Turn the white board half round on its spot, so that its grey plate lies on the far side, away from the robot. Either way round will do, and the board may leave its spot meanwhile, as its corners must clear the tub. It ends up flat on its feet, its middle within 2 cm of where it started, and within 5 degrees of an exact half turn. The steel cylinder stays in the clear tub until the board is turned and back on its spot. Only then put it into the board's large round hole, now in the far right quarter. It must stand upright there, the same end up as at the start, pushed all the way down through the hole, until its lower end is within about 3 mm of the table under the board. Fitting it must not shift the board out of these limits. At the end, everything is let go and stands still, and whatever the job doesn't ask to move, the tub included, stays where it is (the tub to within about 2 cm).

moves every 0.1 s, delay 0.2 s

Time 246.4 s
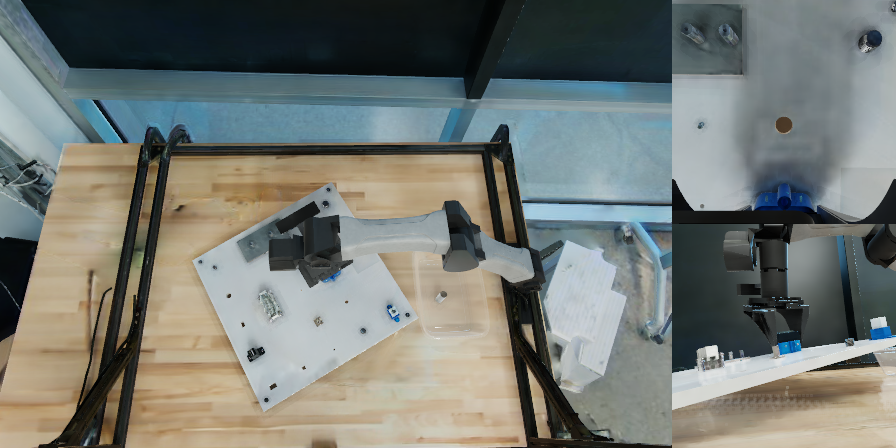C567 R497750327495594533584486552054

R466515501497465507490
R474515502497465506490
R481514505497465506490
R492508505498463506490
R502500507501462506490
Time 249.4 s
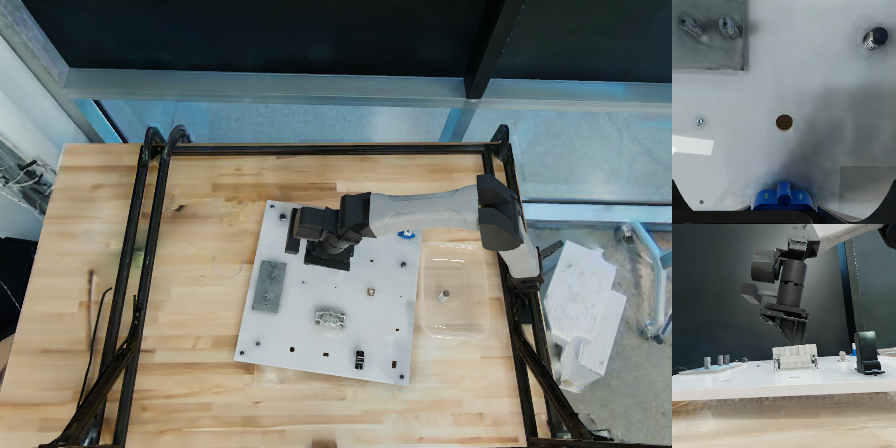C567 R504754337474596510509492599054

R498501505500507501490
R501502512500509499490
R502502512500509499490
R502502512500509499490
R502502511500508499490
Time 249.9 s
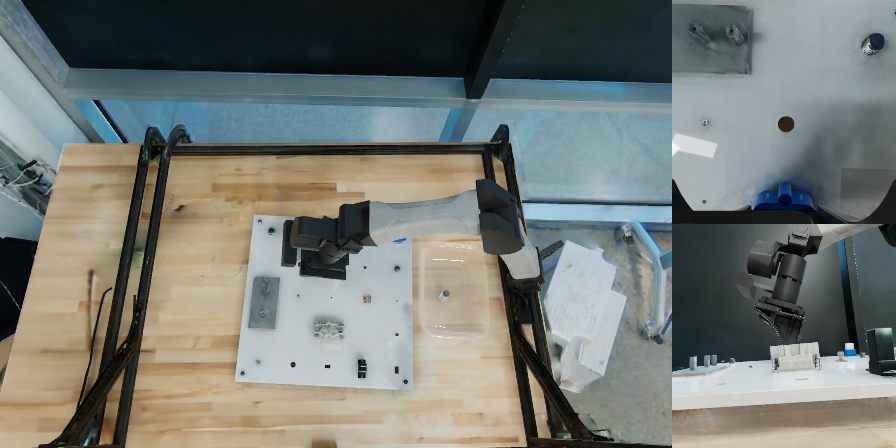C567 R500754332469595506501494600054

R501502508501507499490
R501502504501504499490
hold
R499501498
R499501498
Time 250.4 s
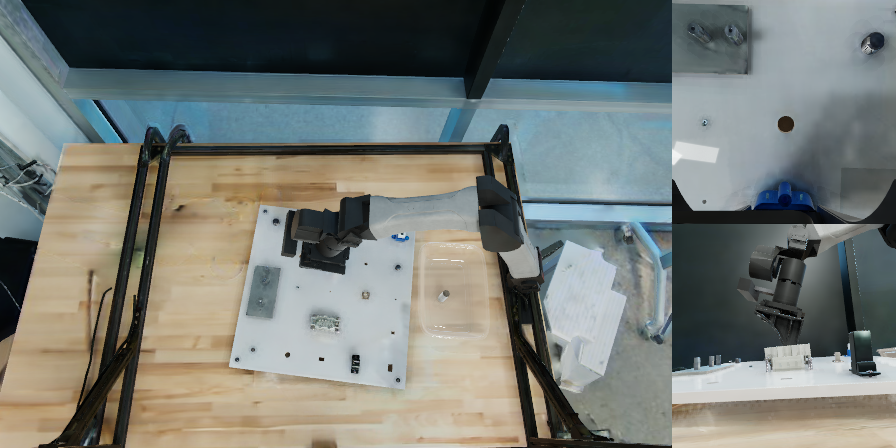C567 R501754335470595508509494599054

R499501498
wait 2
R499506501500499500490
R500512501499498500490
R500515501497498500490
R500518499494498500490
R499519498494497500490
R499517497495497500490
R499514497496497501521
R500511497498497501521
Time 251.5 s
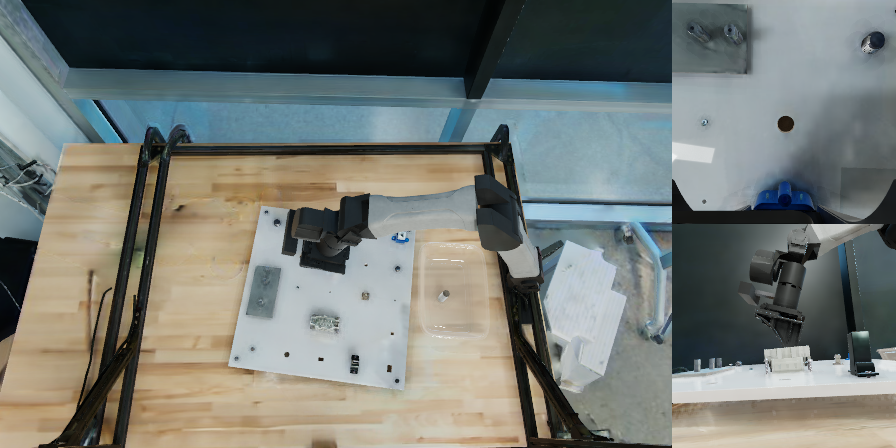C567 R501756335470595506510497599054

R500510497498497501520
R506513498499497498500
R514521499500497493500
R518527500500497490500
R519526500501497490500
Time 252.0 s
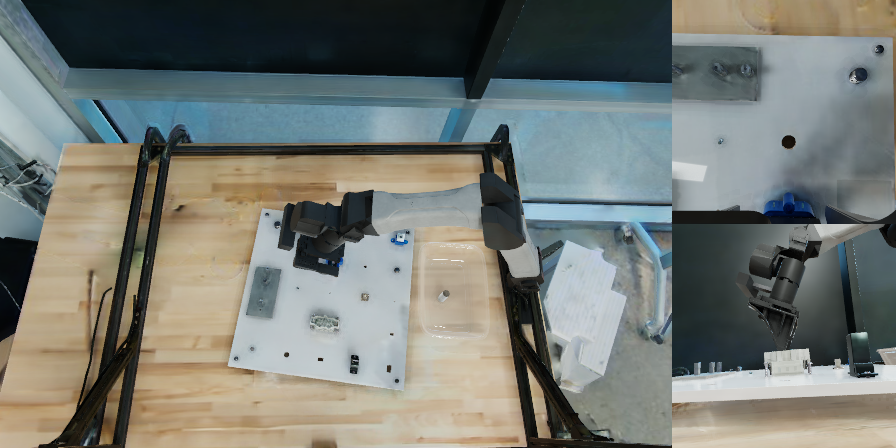C567 R496752335461592503510501599074

R516522501501497491500
R511504500501498493500
R507486501500499495500
R503471501500500497500
R498460501
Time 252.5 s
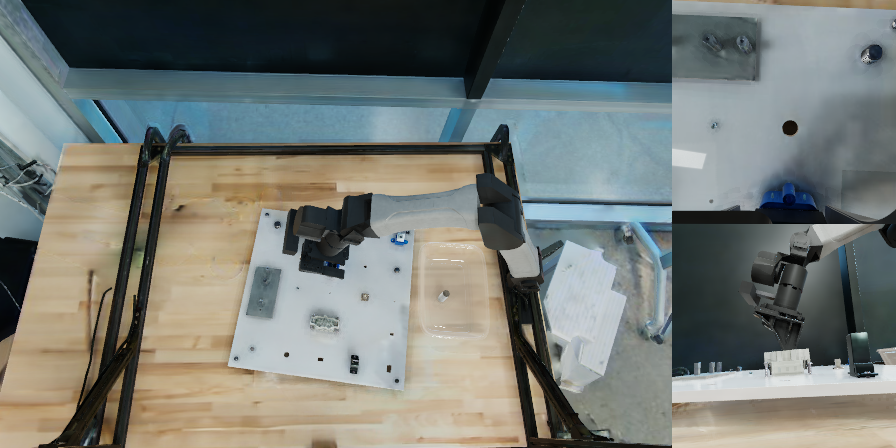C567 R501756334467594502508501600074

R498470500
R502484500
R505496500
R504497500
R500496500
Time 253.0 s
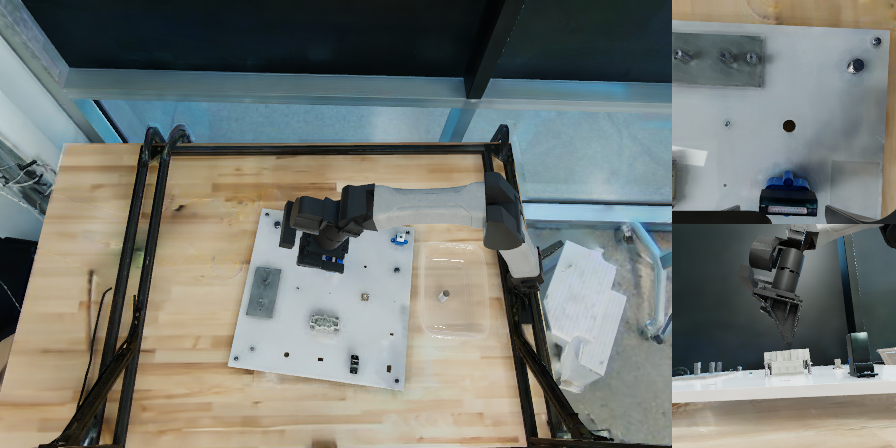C567 R500747334468595502508501600074

R498496501
R497496501
R496497501
R498499500
hold
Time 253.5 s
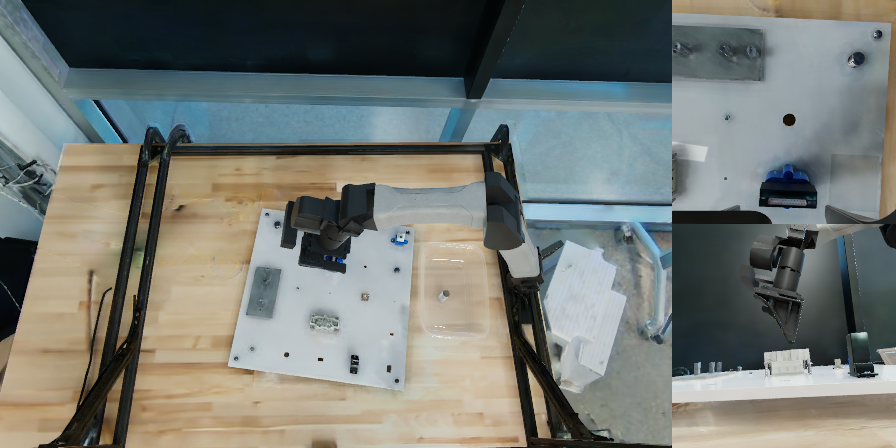C567 R501746334469595502508501600074

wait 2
R506493499500498501500
R513485498500497501500
R530476493500495503491
R547467489500493505491
R561462485500492507490
R562461482500491511500
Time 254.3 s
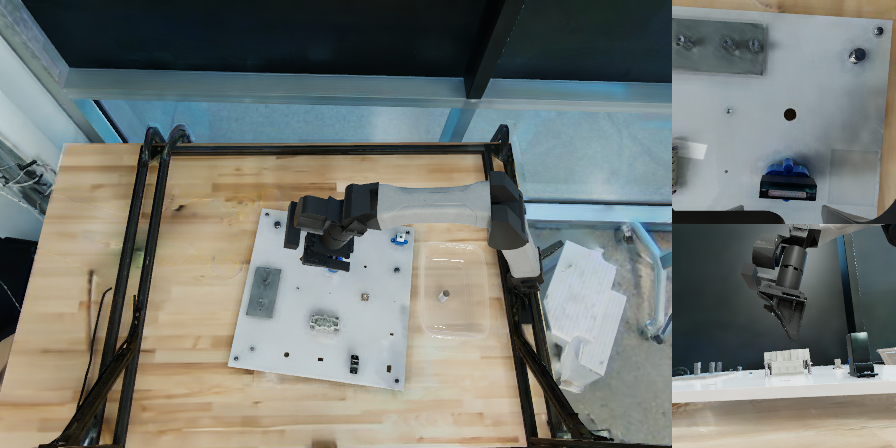C567 R506745334470595501506500600064

R563470479500490511488
R565481478499489510500
R565489479499489509487
R565494480499490509500
R565500479499490509495
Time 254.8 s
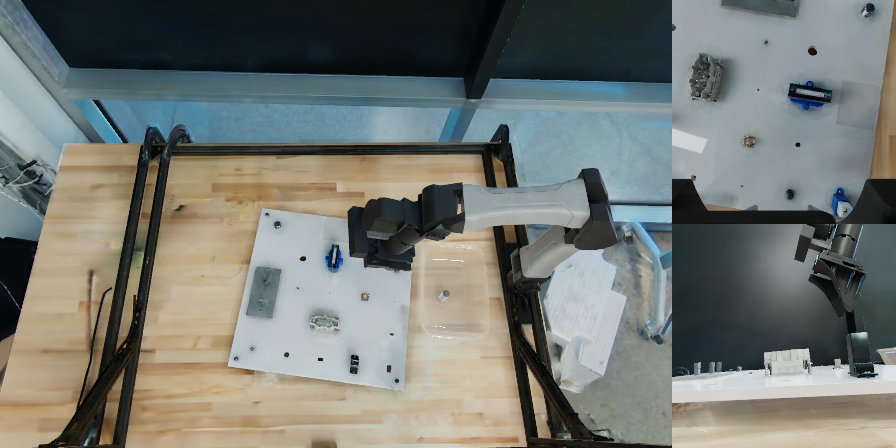C567 R533733327462592498495500600045

R565506479499490508506
R558515482499491507500
R550521486499493505500
R535526492499497503500
R522526496499499502500
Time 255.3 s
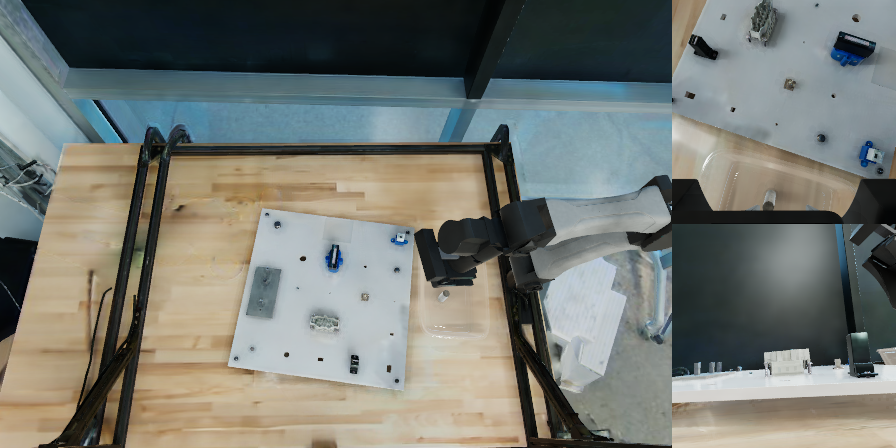C567 R559734318452587490479499598040

R510521499
R502515499499501503500
R497507499499501504500
R497504499499501504500
R497502500499501503500
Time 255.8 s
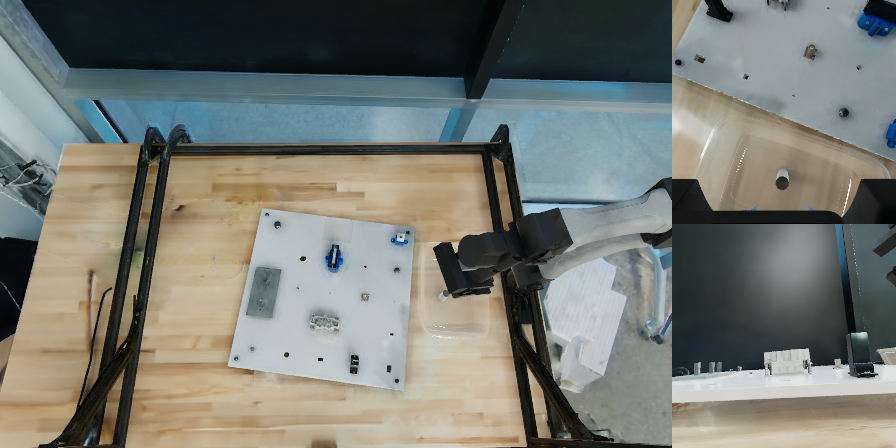C567 R567742316453588488475500597040

R499503500
R500503500
R500503500
R500502501
hold
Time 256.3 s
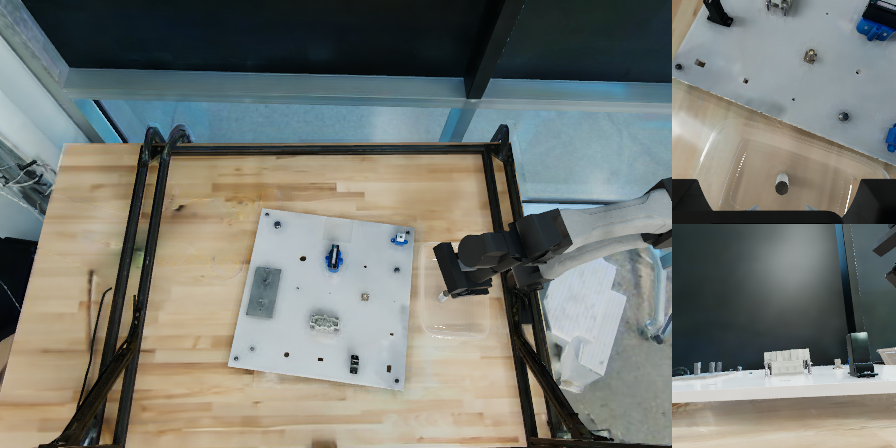C567 R566742316452587487475500597040

hold
hold
hold
hold
R498513499500501500500
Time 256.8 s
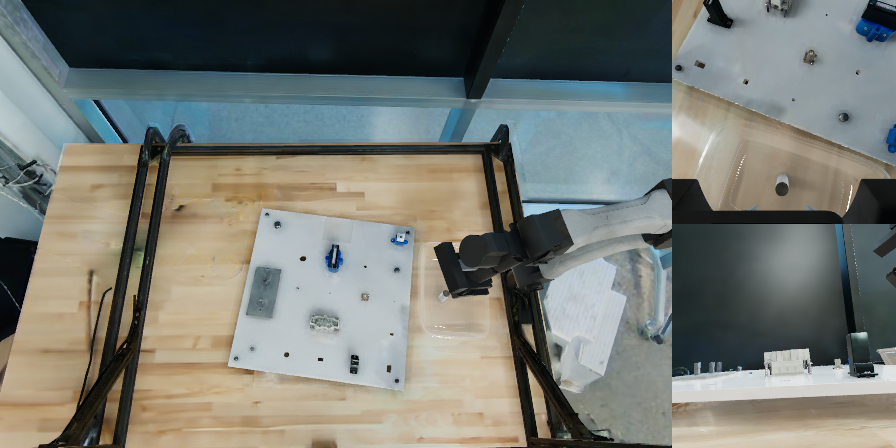C567 R566742316451586487475500597040

R495523498500502500500
R494528498
R492522498
R489516498500501503500
R490512498500501504500
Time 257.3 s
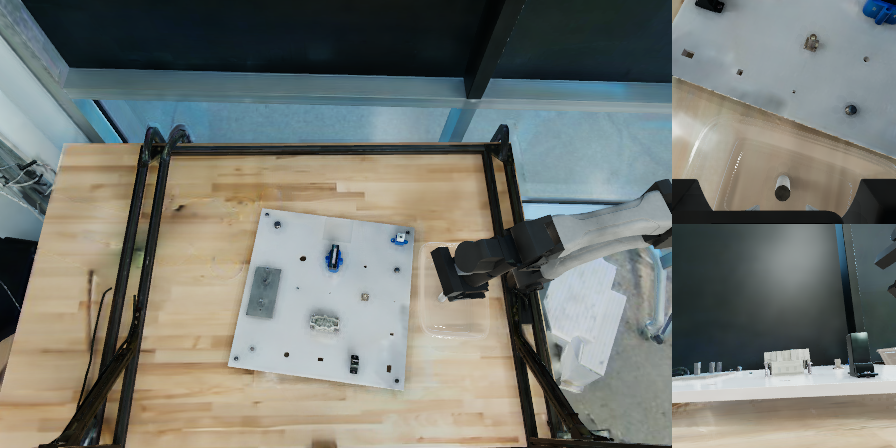C567 R567750316452587488477501597040

R492511498
R494509499
R494508499
R495508499
R497509500
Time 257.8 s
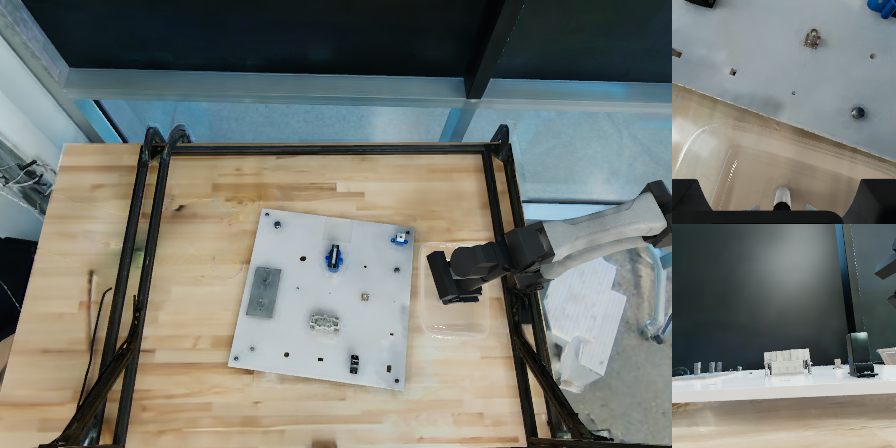C567 R565755315450586488478501598040

R498508500
R498505500
R498503500
R498501500
hold
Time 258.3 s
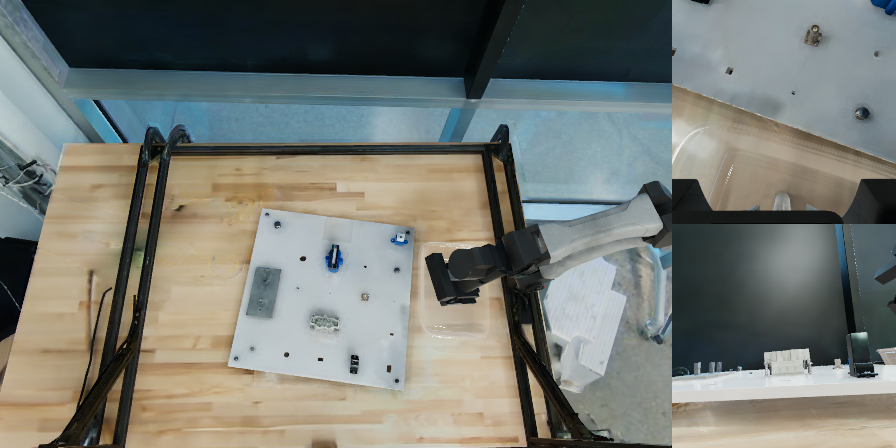C567 R564758315449585488478501598040

hold
hold
hold
hold
hold
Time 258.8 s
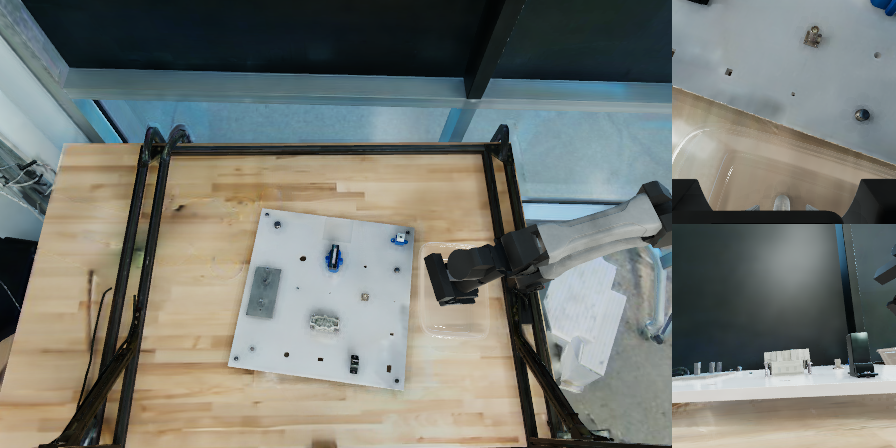C567 R564758315449585488479501598040

R500500500500499500461
R500500500500499500461
R500500500500500500474
R500500500500500500488
R500500500500500500488
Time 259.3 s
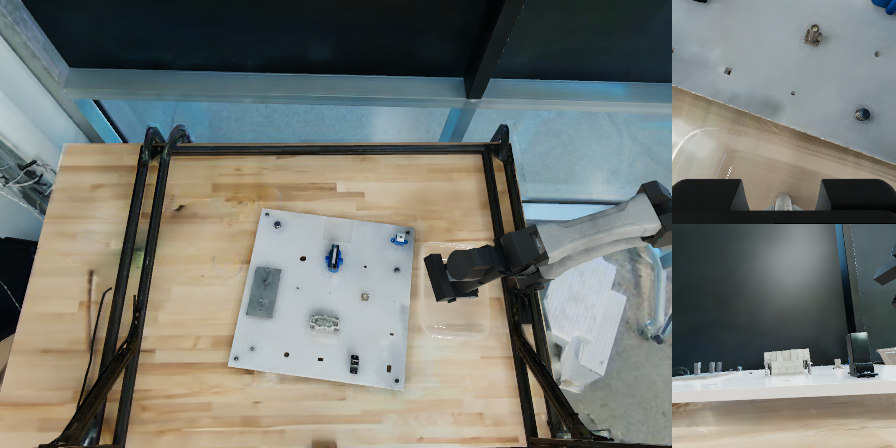C567 R564758315450586489478500598013

R500499500500500500488
R500492500
R500485500
R500467500
R498451499
R497437499
R501435500
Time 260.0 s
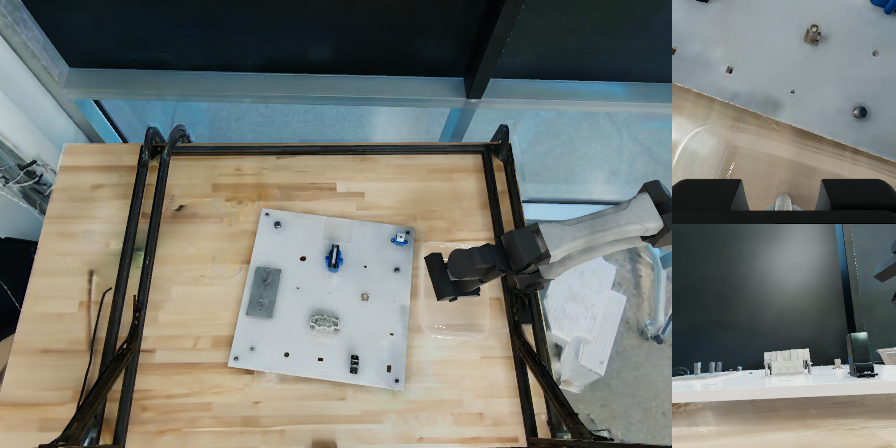C567 R564754315451586489478500598013

R507458501
R511482502501500495490
R513500503502500493490
R511503502501500494490
R506499501
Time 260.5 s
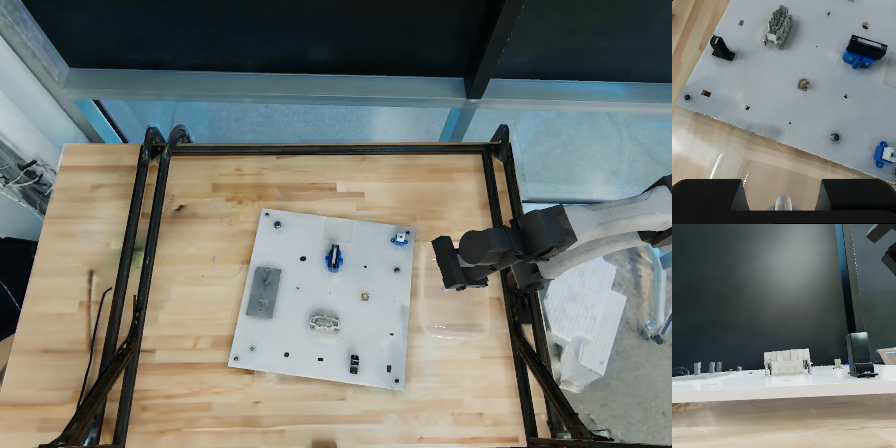C567 R561735315447584488478500598013

R503497501
R502496500
R500496500
R498495500
R498495499
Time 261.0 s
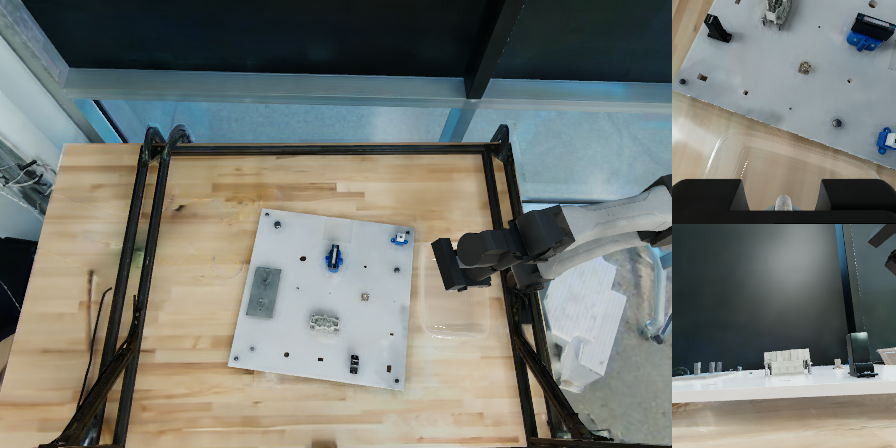C567 R564737315451587489478500598013

R498496499
R499498500
hold
hold
hold
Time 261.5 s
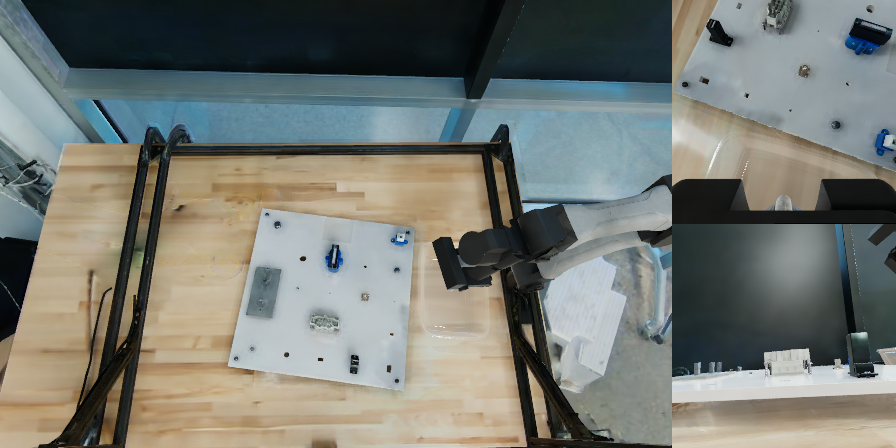C567 R564735315450586489478500598013

R490494502
R481488505500502500490
R462482509501504499490
R449482512501504498490
R438486515500505497490
R431489517500505498490
R427494518500505498490
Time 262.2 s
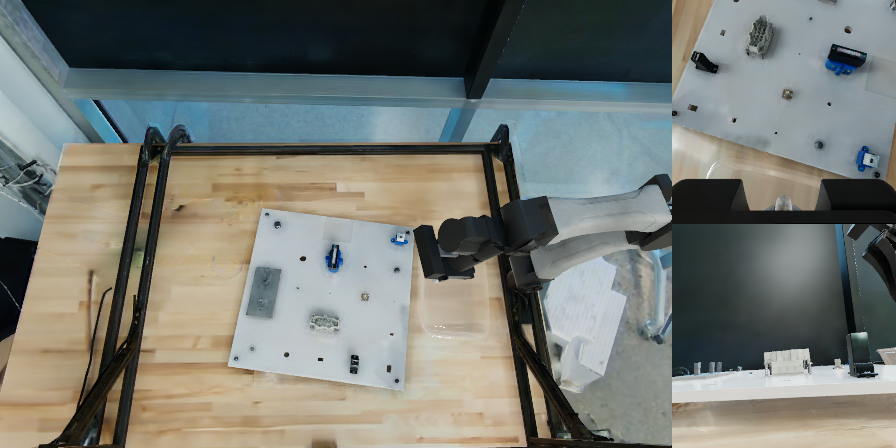C567 R552729319451587493485500599013

R424496518500505499490
R424501518499505499490
R425505518499505498490
R427511518499506498490
R429517518499506497490
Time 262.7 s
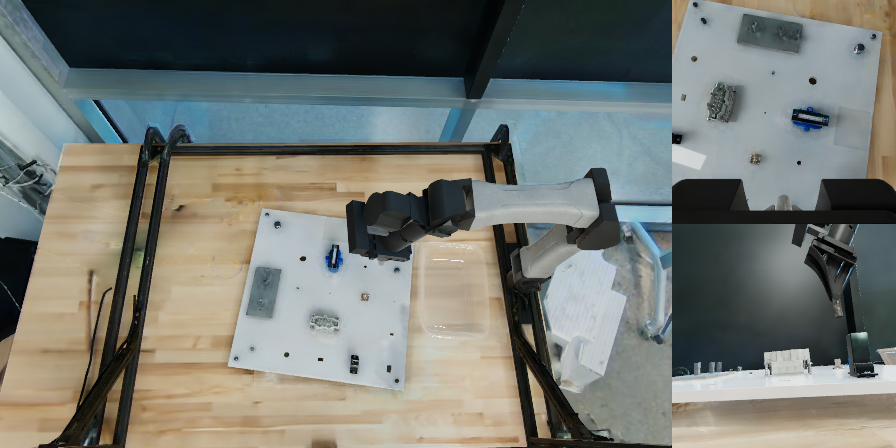C567 R522726327453588498495500600013

R434526518499507495490
R437534519499508493490
R450542516499509493490
R463547513499509493490
R483546509499507492490
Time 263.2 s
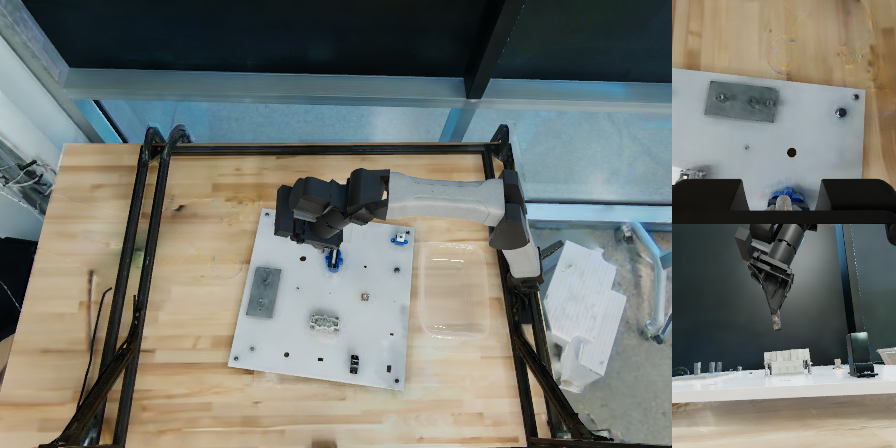C567 R490731335452588500502501600013

R490540507500506493490
R496531506500505495490
R497523505500505497490
R497516504500504499490
R497515504500503499490
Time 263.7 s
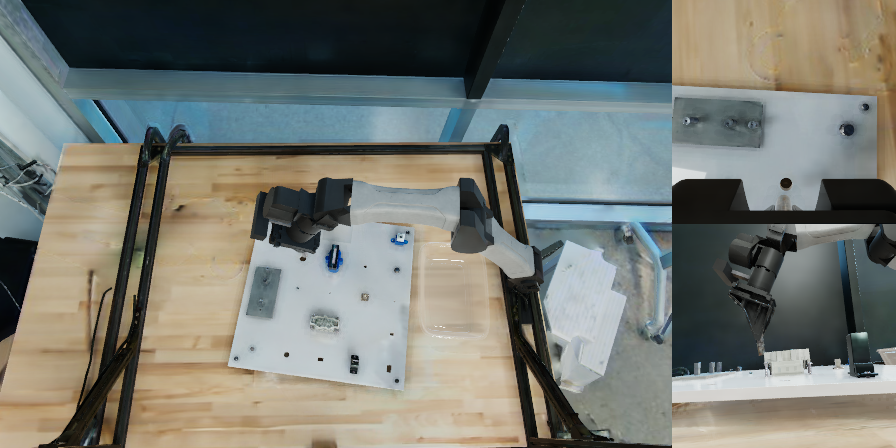C567 R482743337458591502507501600013

R499516504500503498490
R501516504500503497490
R502516504500503497490
R502516504500502497490
R502516504500502497490
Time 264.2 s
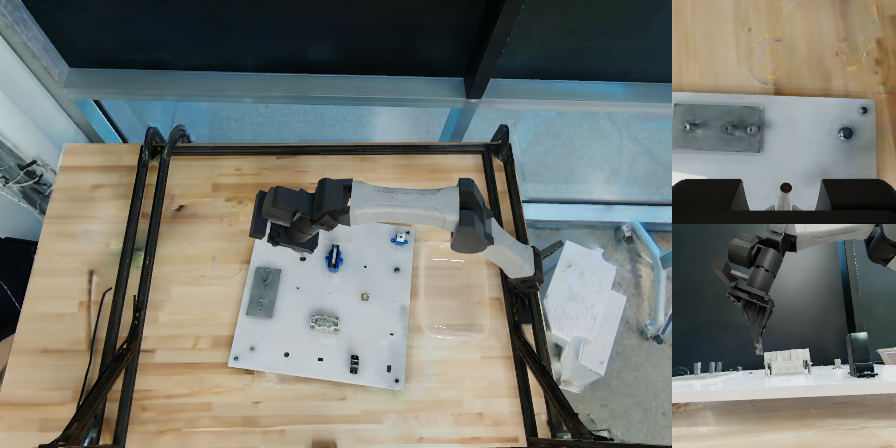C567 R481743337456590503509501600013

R502513503500501497490
R501509501
R500504500
hold
hold
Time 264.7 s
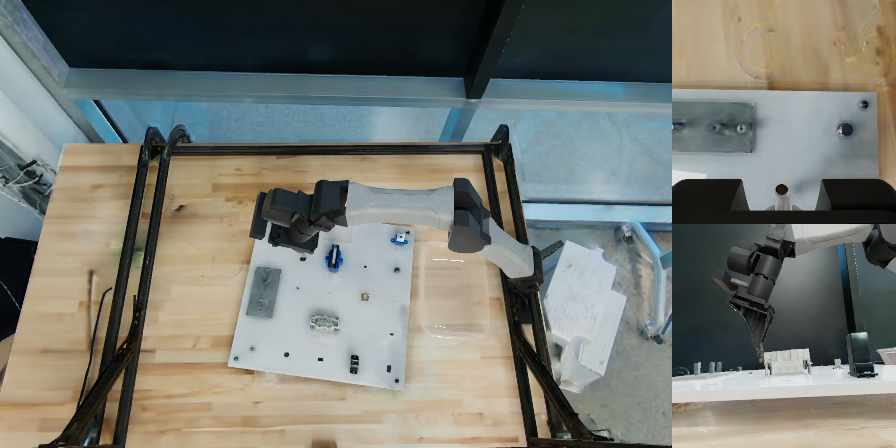C567 R482748338459591504511501599013

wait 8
R500504500
R499508501
R500509501
R501511501
R501511501
R501510501
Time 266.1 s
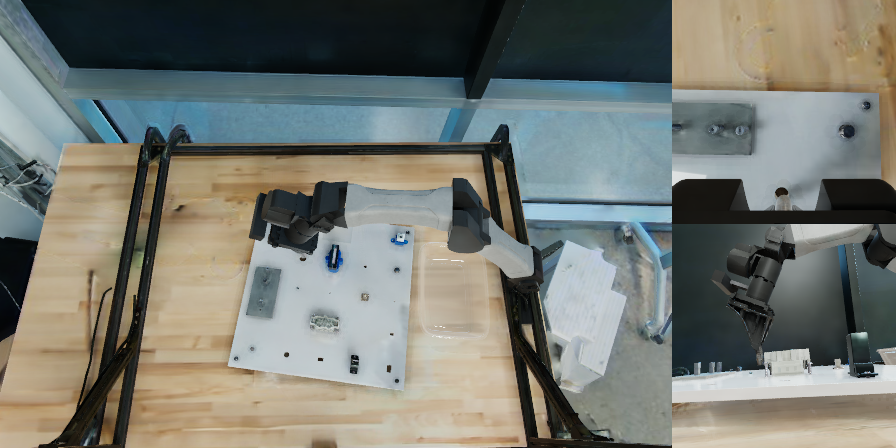C567 R482749338459591504511501599013

R501510501
R501511501
R501508501
R501507501
R501507501
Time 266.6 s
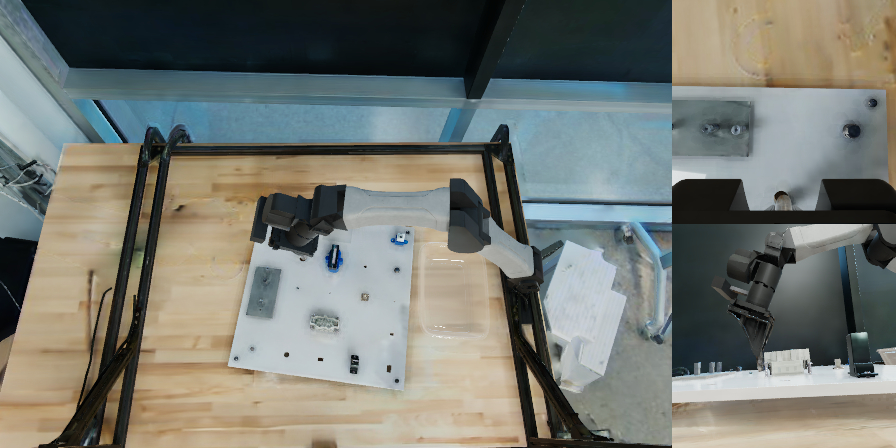C567 R482752338459591504511501599013

R501507501
R501507501
R501507501
R501506501
R501506500
R501506501
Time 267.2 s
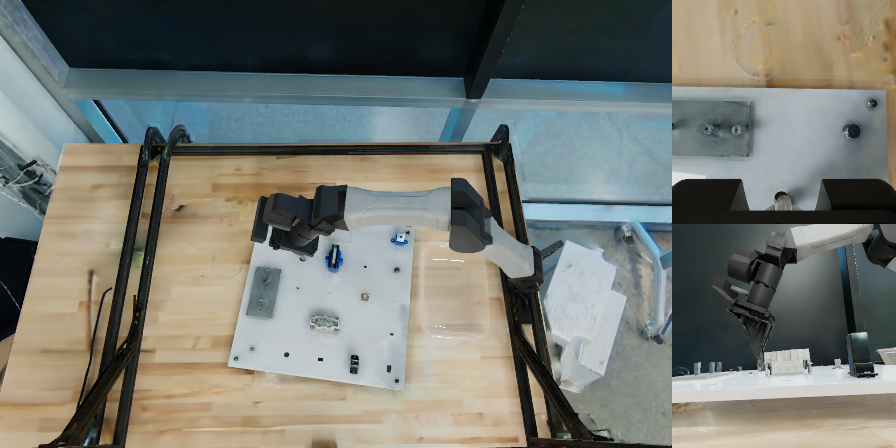C567 R482752338458591504511501599013

R501506501
R501506501
R501506501
R501506501
R501506501
R501507499
R501507497
R501507498
R501507498
R501507498
R501507498
R501507498
R501507499
R501507499
R501507499
R501507498
R501507498
R501507498
R501507498
R501507498
R501507497
R501508496
R501508496
R501508497
R501508499
